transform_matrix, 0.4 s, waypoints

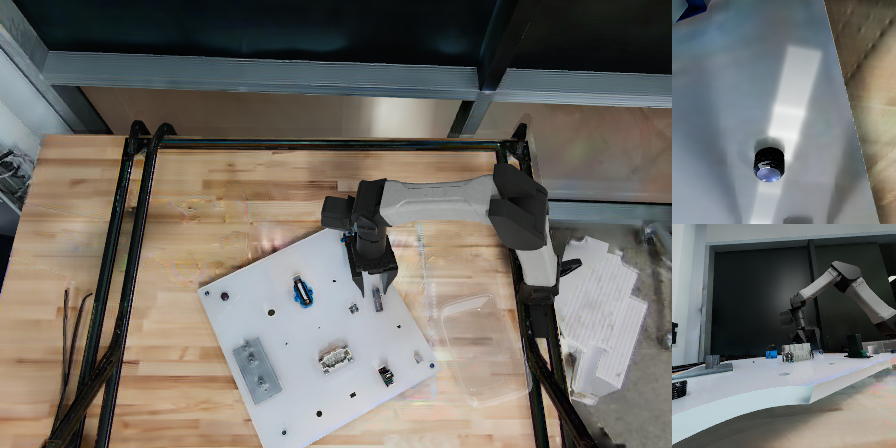R 354 14 62, -4 33 -94, -99 -15 -1, 42. Camera 452 269 1052, -2 -38 -93, -100 0 2
matrix: 0.147 -0.988 -0.045 0.354 -0.930 -0.153 0.333 0.014 -0.336 -0.007 -0.942 0.062; gripper: 0.042

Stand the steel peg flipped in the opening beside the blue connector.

matrix: 0.156 -0.986 -0.064 0.345 -0.925 -0.168 0.342 0.016 -0.347 0.006 -0.938 0.046
